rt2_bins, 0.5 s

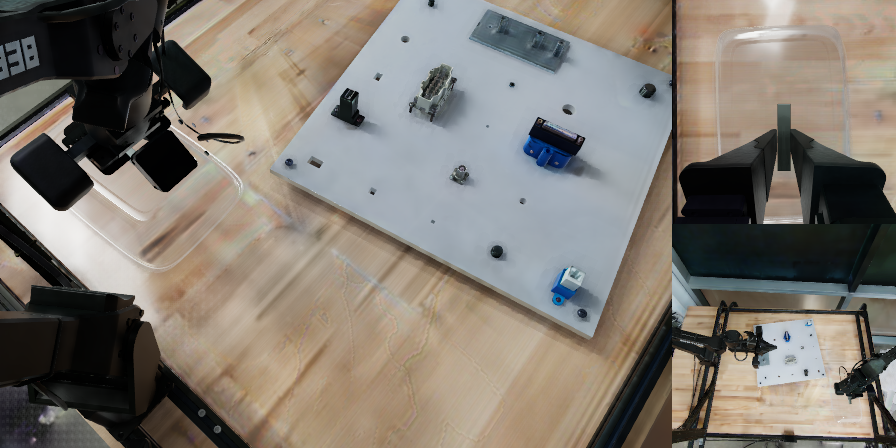R 162 183 83, 1 43 -90, 100 0 1, 10. Camera 53 -202 551, 35 29 -89, 65 -76 1

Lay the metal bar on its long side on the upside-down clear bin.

0 128 130 126 127 128 128 253
